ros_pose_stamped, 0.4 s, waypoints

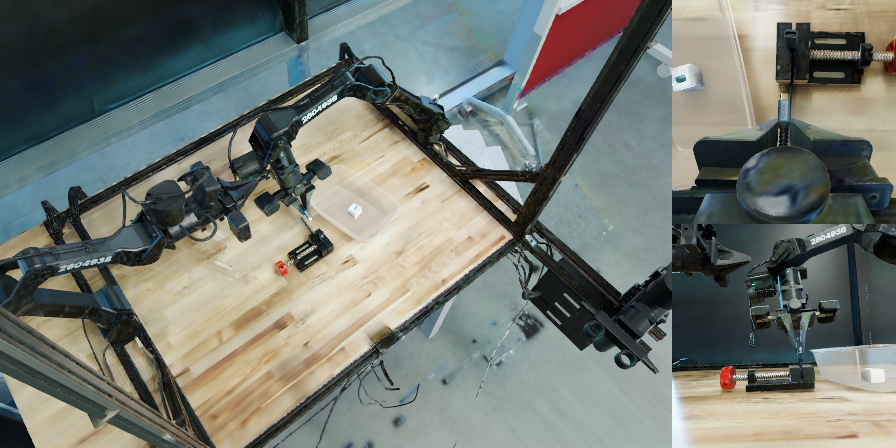R 432 14 73, -6 39 -92, 100 1 -6, 10. Camera 776 586 1125, -31 -40 -86, -80 61 0
pose: {position: {x: 0.4323, y: 0.0143, z: 0.0729}, orientation: {x: -0.692, y: -0.693, z: -0.120, w: 0.163}}
gripper: {position: 0.0097}

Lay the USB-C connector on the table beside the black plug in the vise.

pose: {position: {x: 0.4565, y: 0.0224, z: 0.0232}, orientation: {x: -0.690, y: -0.697, z: -0.113, w: 0.158}}
gripper: {position: 0.0000}
